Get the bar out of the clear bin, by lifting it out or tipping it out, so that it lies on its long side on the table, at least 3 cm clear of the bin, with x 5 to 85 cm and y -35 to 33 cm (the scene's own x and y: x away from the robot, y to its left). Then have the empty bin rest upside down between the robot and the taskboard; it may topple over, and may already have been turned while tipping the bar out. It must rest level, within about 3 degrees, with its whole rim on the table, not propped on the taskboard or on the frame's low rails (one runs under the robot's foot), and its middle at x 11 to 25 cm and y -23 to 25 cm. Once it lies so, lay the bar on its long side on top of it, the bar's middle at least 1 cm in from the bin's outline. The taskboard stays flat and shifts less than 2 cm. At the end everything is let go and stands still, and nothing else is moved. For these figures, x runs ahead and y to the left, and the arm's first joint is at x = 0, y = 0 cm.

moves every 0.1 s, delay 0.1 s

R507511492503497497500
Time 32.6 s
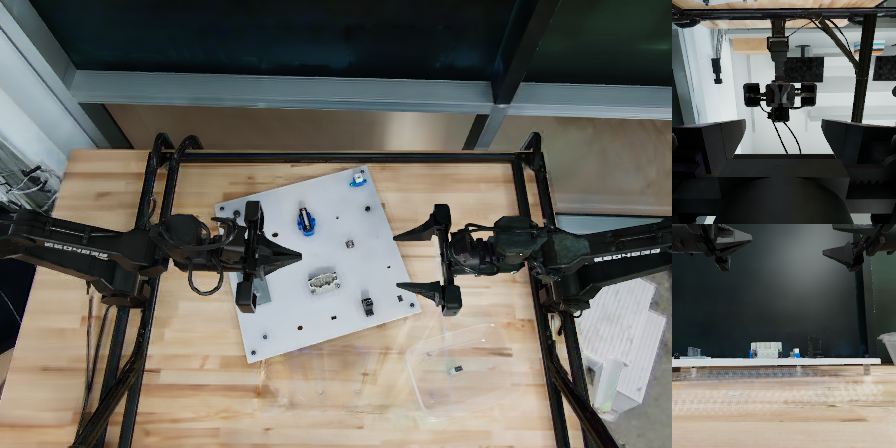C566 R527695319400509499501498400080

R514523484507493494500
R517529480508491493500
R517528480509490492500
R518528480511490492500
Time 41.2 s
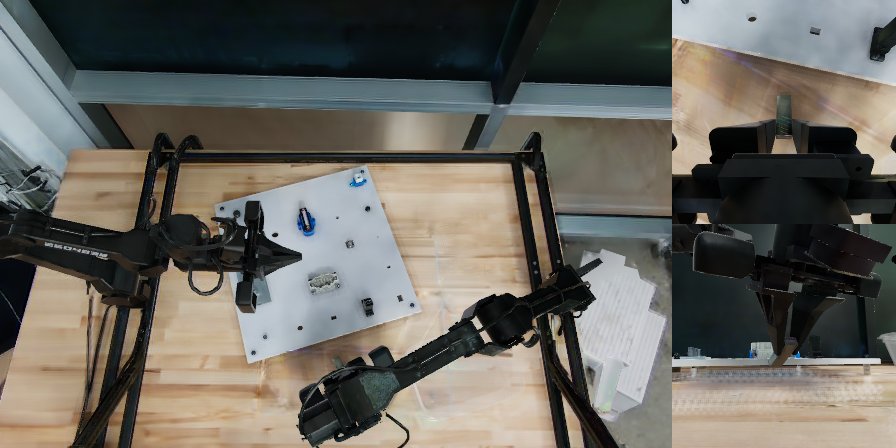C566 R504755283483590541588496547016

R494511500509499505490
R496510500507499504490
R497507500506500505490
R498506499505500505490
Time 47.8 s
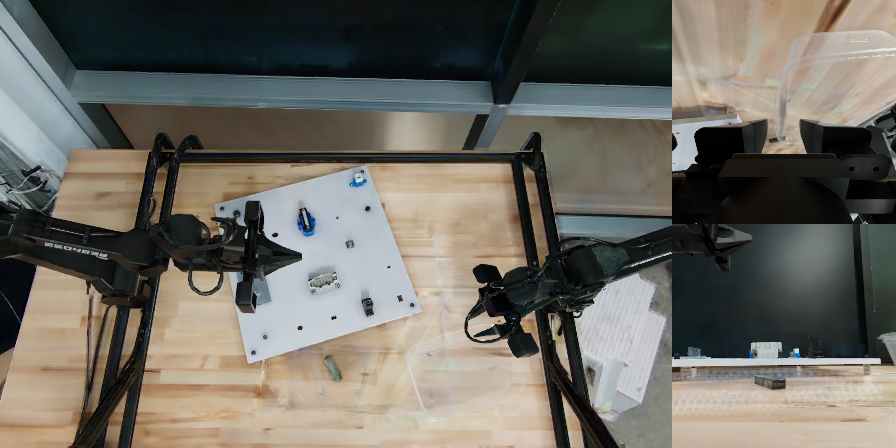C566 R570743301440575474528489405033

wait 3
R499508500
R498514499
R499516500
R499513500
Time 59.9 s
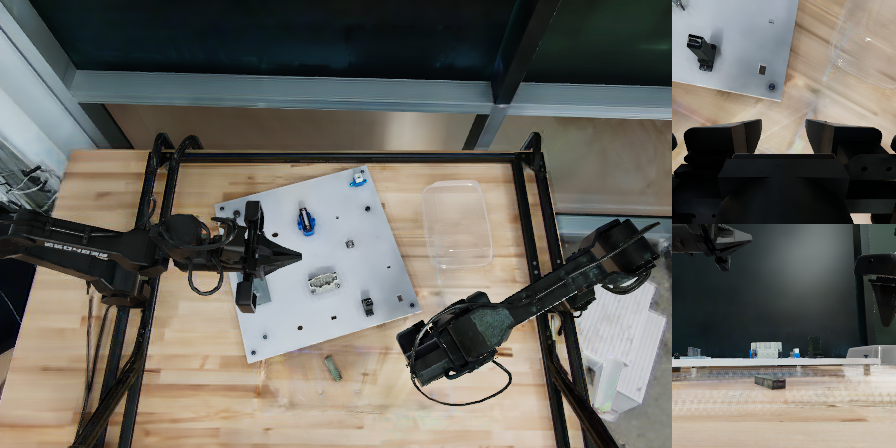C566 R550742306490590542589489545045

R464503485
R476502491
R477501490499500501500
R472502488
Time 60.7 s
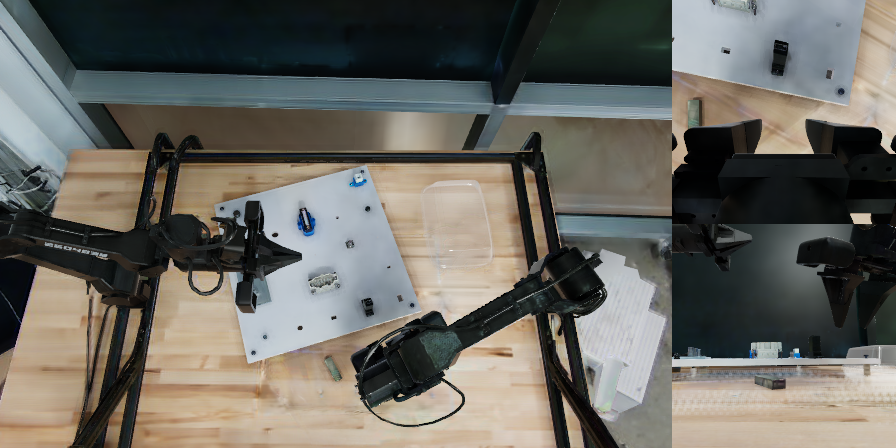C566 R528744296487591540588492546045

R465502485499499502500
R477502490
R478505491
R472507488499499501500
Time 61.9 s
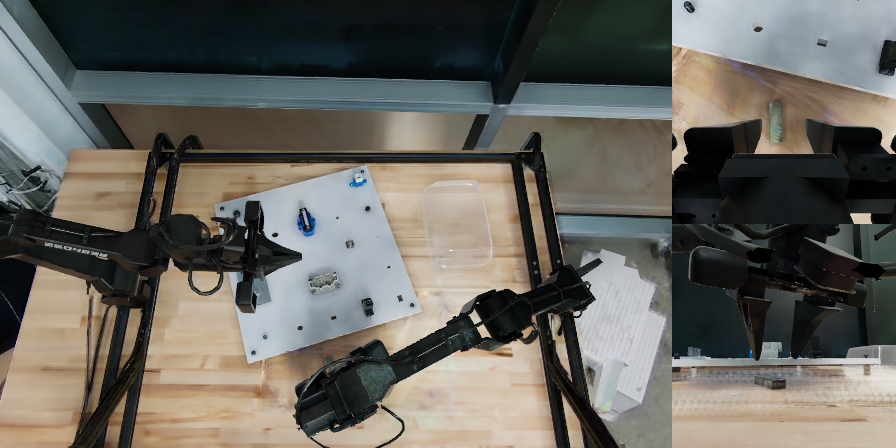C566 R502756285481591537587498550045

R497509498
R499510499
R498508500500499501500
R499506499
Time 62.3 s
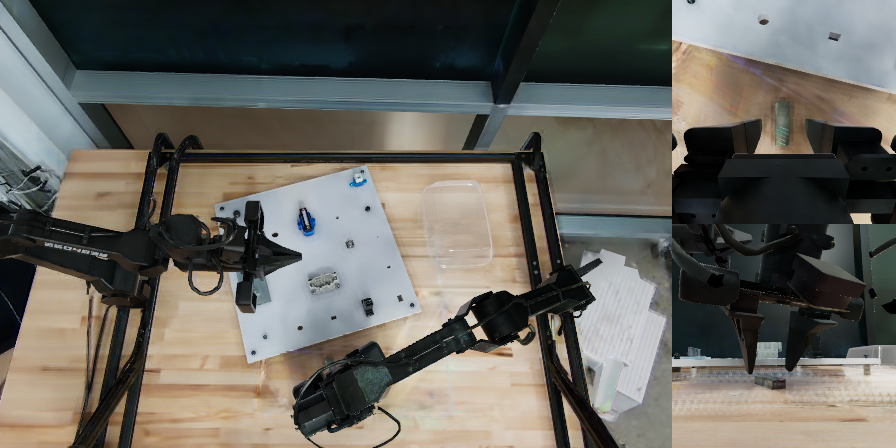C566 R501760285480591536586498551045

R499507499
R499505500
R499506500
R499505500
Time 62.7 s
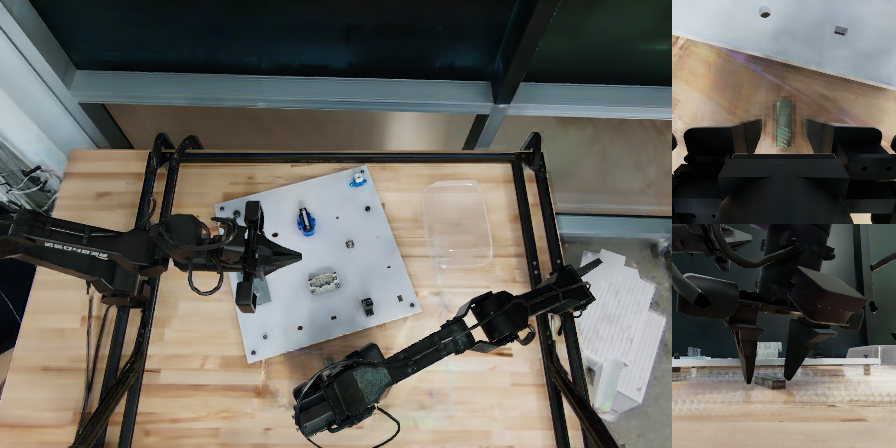C566 R501762285480591536586499551045

R499502500
hold
hold
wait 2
R500500500500500501460
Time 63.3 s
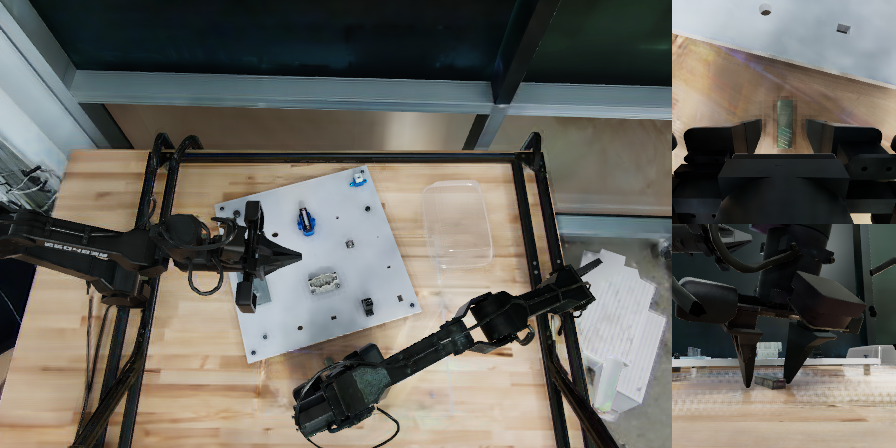C566 R500762285480591536586499551045

R500500500500500501460
R501501500500500500467
R500500500500500500485
R500500499500500500485
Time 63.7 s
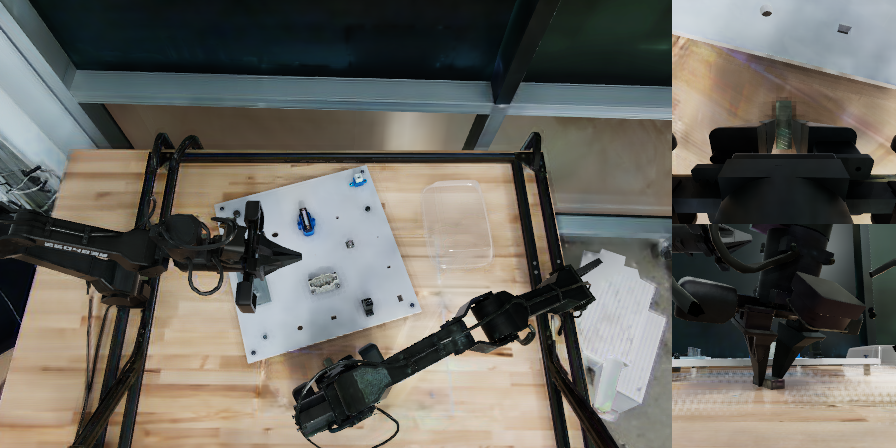C566 R500762285479591536586500551015

R500500500500500500485
R504481507
R506461513
R513455525500503499490
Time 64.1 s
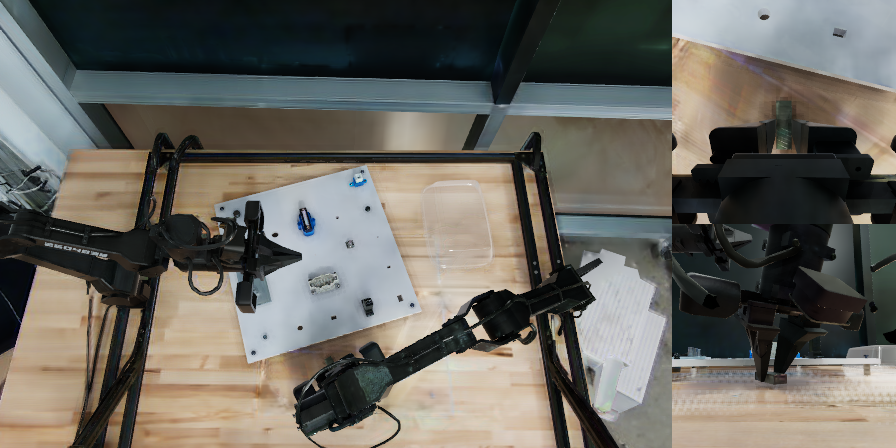C566 R501756287479591536586499551015

R519459535500505499490
R521473536501505499490
R519481532501505499490
R518486528500504499490
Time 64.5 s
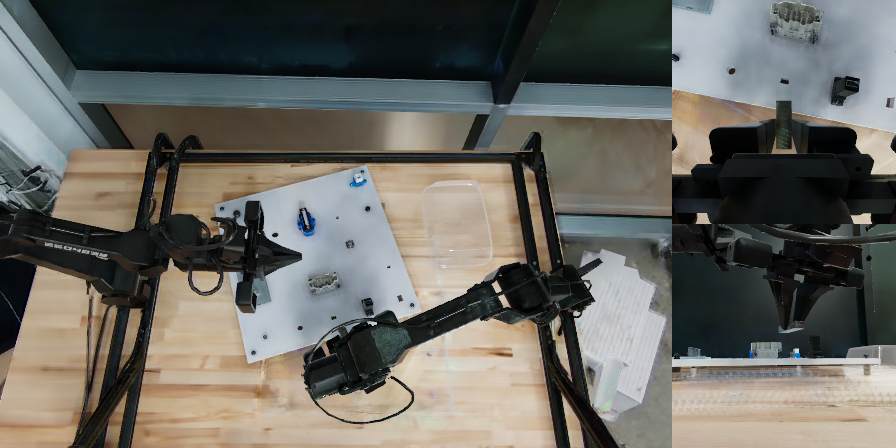C566 R509743300484591538589497545015

R512490518
R513493519500503500490
R518492524500505500490
R521490530500506500490
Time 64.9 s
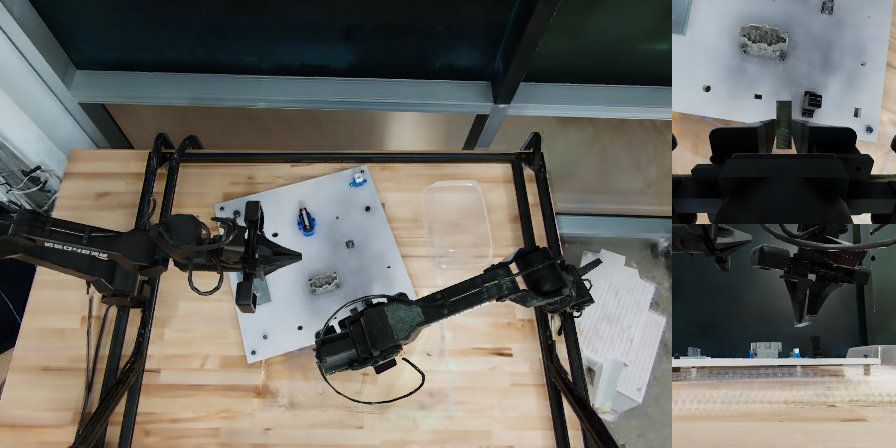C566 R515740309487591539591496541015

R513493519500504500490
R514495518500504500490
R519495523500505500490
R524495529500506500490
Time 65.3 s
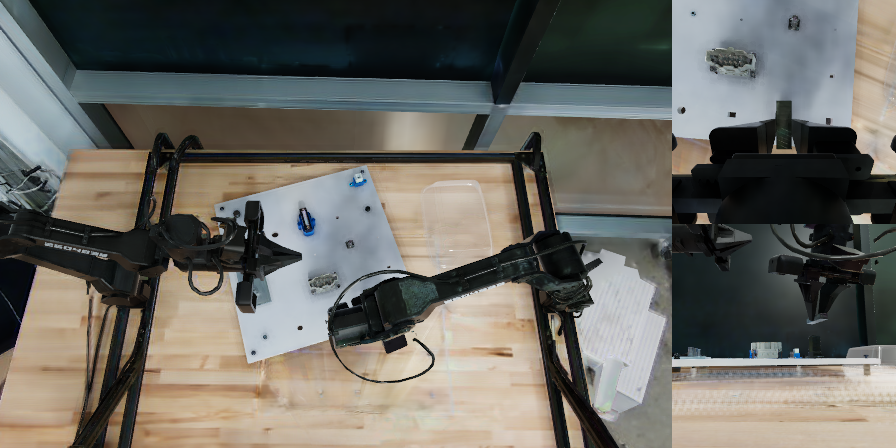C566 R522737318490591539594496534015

R515496519500504500490
R515497519500504500490
R520498523501506500490
R525498529501507500490
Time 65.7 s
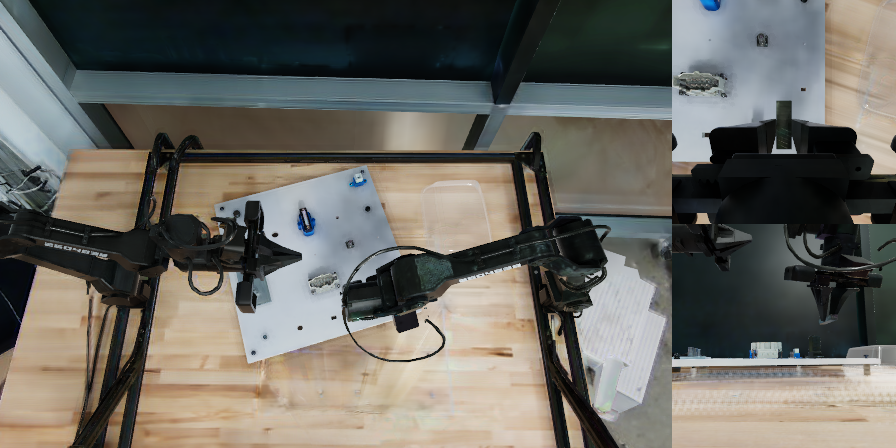C566 R530736327493591540596495528016

R516498518500505501490
R515498518500505501490
R520499522500507501490
R526500528500509500490
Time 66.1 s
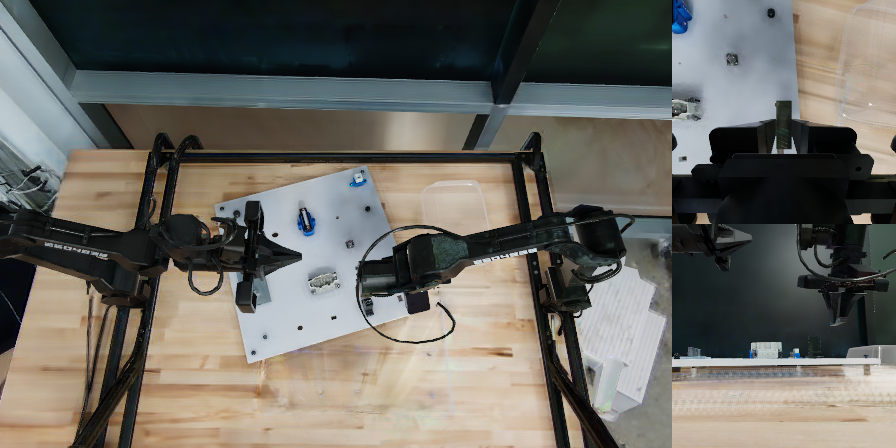C566 R538736336496591541598496519016

R517500518500505500490
R517500517500506501490
R521501521500508501490
R527502526500510501490
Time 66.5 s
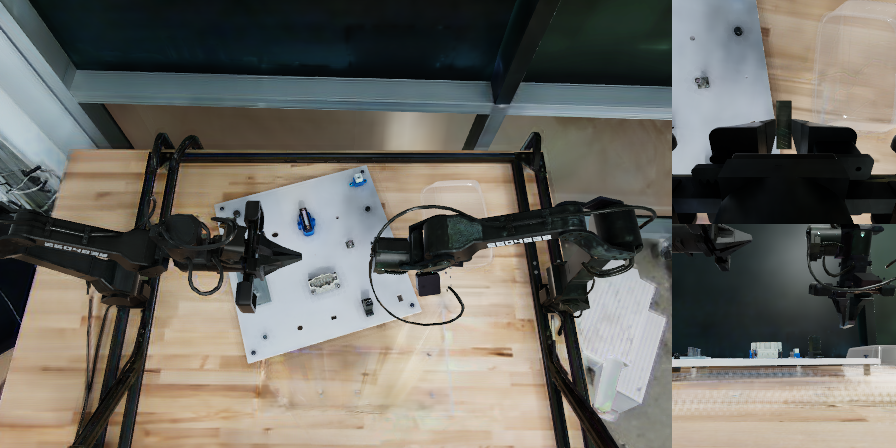C566 R546736344500591541600496509016

R518501517500506501490
R518502516500507501490
R522504521501509501490
R527506525501511500490
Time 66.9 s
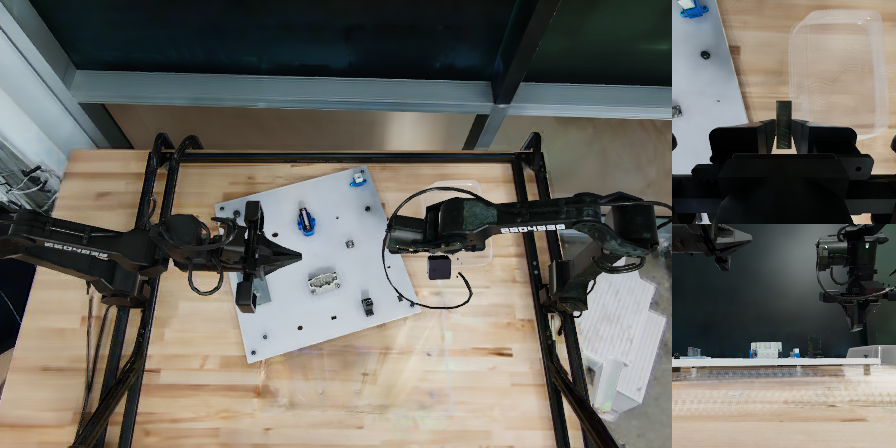C566 R555737352503591541600497498016

R518503517500507500490
R518504516500508501490
R522506519501510502490
R525507522501512501490
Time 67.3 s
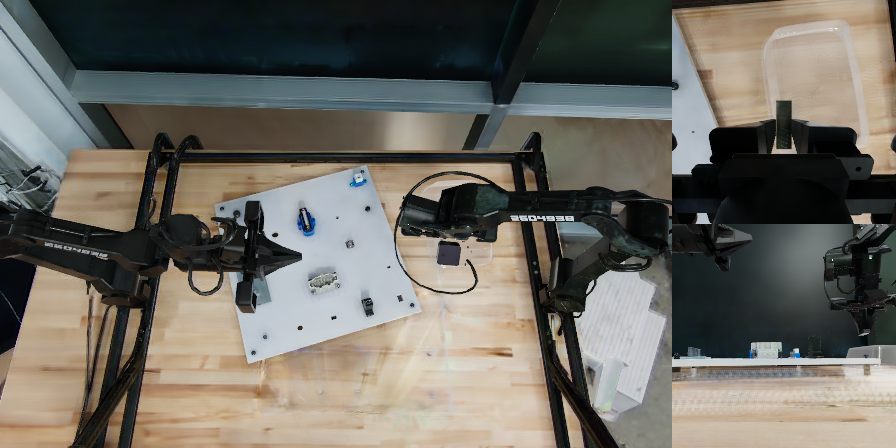C566 R563739359508591541599498485016

R518505516501508501490
R514506512500506501490
R512508509500505501490
R510509508500505500490
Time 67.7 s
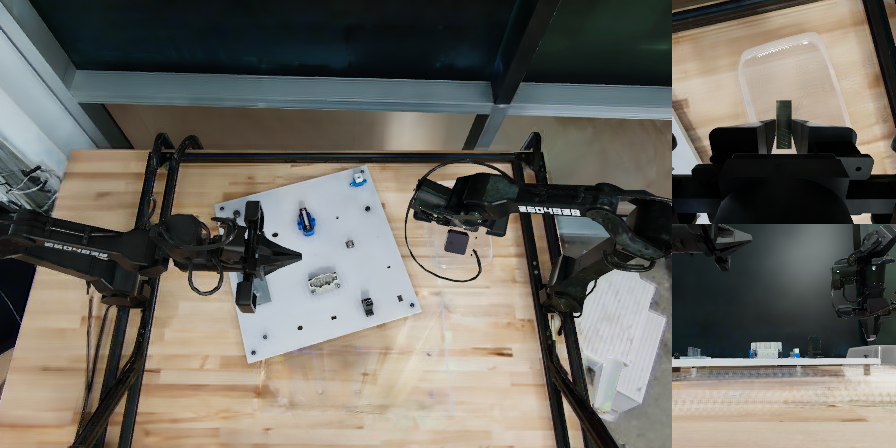C566 R570742365511591540597499475016

R507507506501504500490
R506505505501503500490
R505504505501502500490
R505504504500502501490
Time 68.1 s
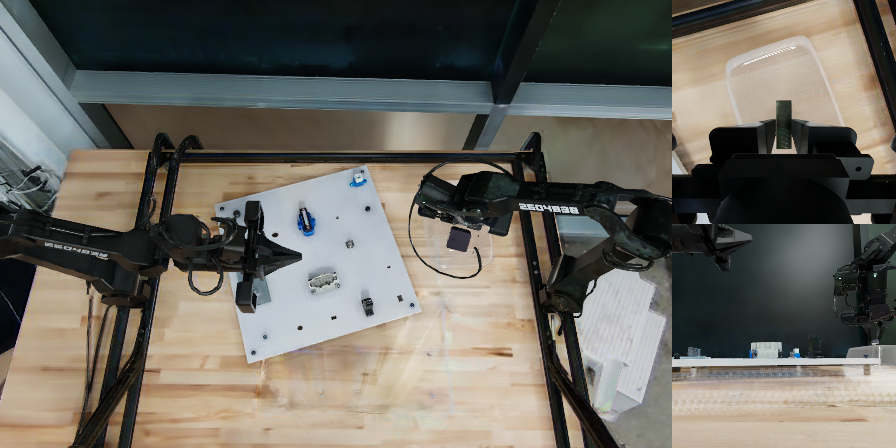C566 R573745366513591540596499471016

R504503503
R504502503500502500490
R503502503
R503502503
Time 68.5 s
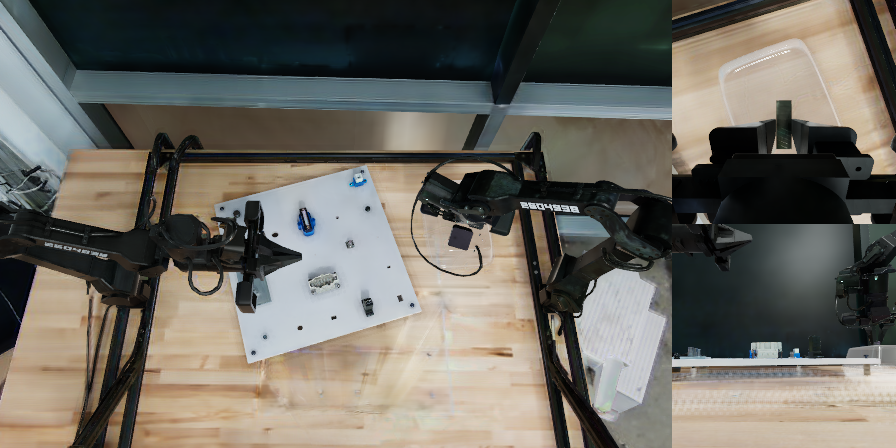C566 R574746368514591539595500469016

R501501501
hold
hold
hold
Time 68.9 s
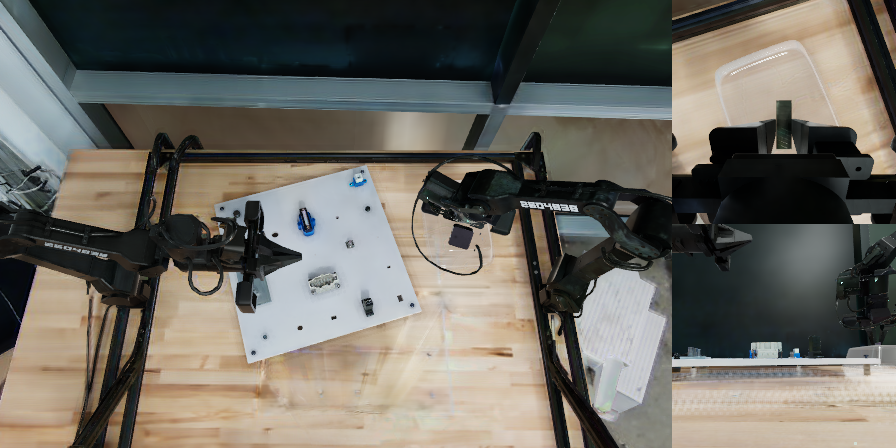C566 R575746368514591539595500468016

hold
R500500501500501501525
R500500500500501500525
R500500500500500500521
hold
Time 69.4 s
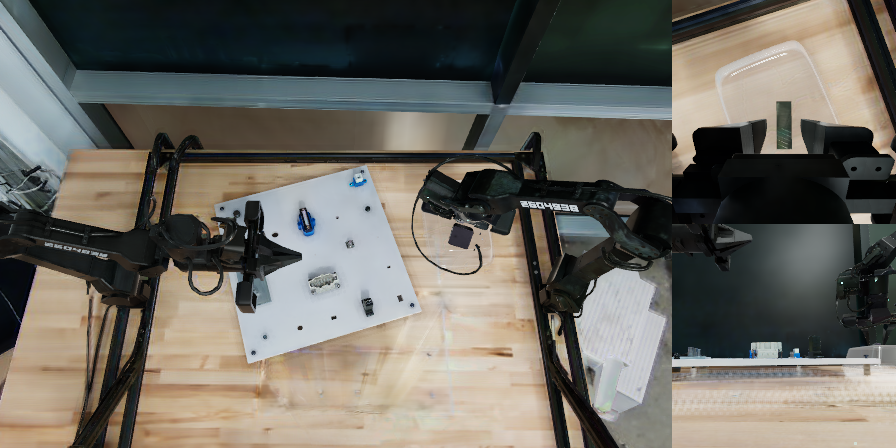C566 R574746368513591539595500468039

hold
hold
hold
R500480496501499502500
R500459492503497504500
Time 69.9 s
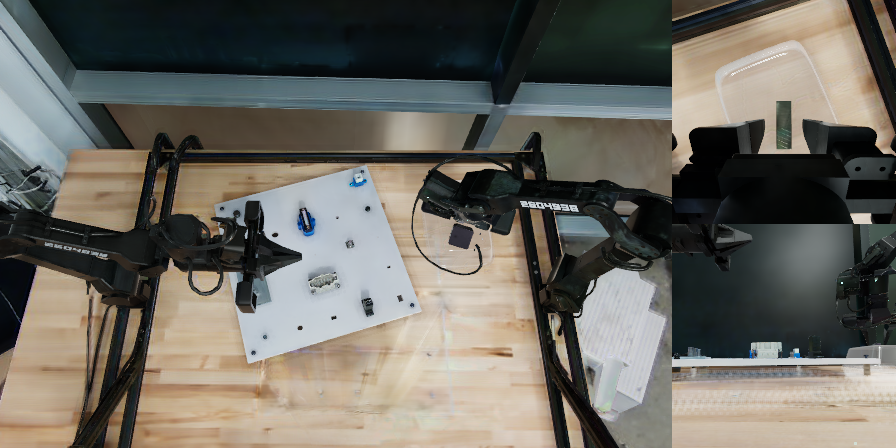C566 R574744368512591540595502468039

R499448483505493509500
R500450475506490512500
R499470484504493509500
R500490495501498503500
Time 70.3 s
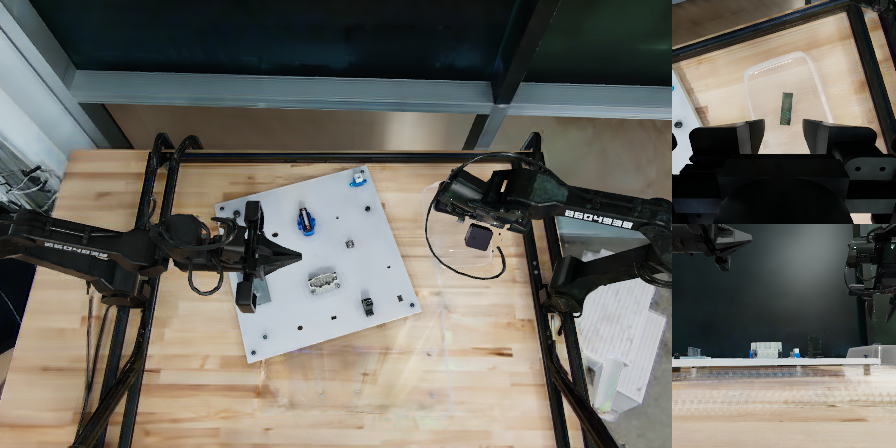C566 R574726360496588546597515479039

hold
hold
hold
hold
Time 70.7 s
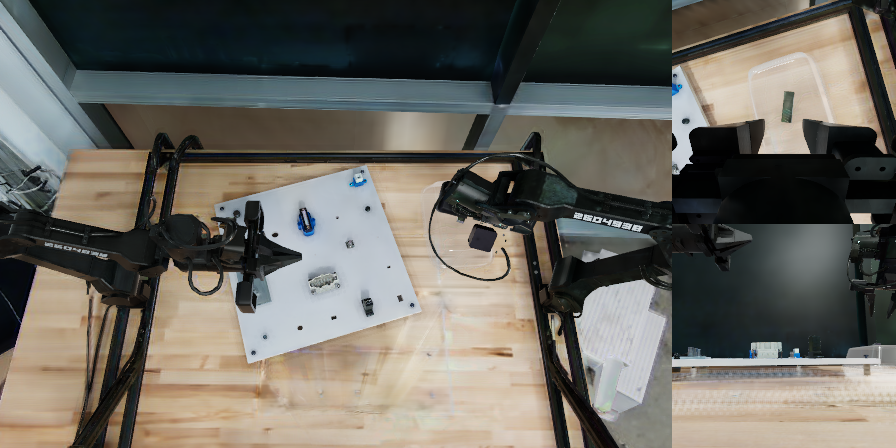C566 R574726361497588547597515479039

hold
hold
hold
hold
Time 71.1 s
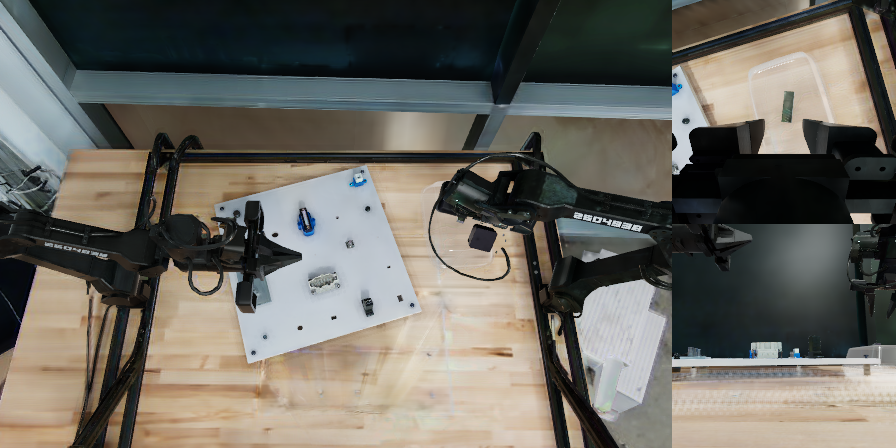C566 R574726361497589546597515479039

hold
hold
hold
hold
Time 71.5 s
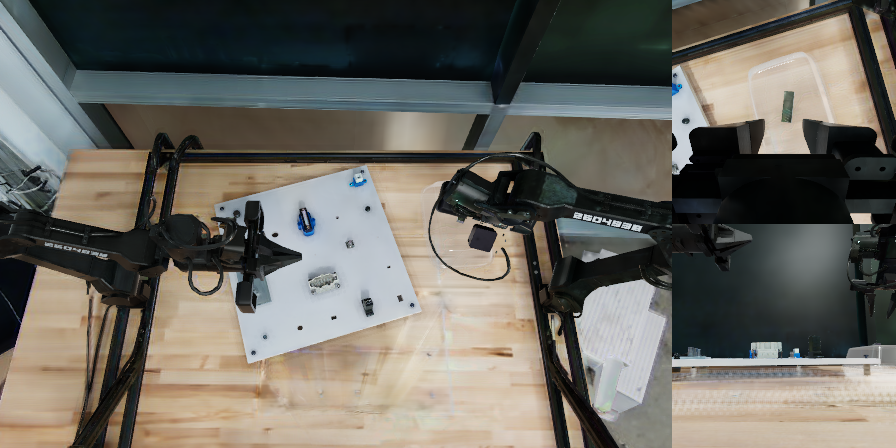C566 R574726361497589546597515479039

hold
hold
hold
hold
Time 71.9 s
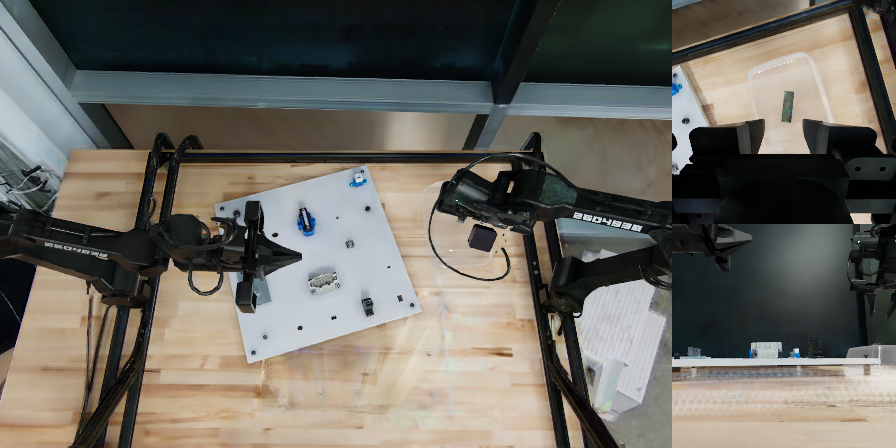C566 R574726361497589546597515479039

done
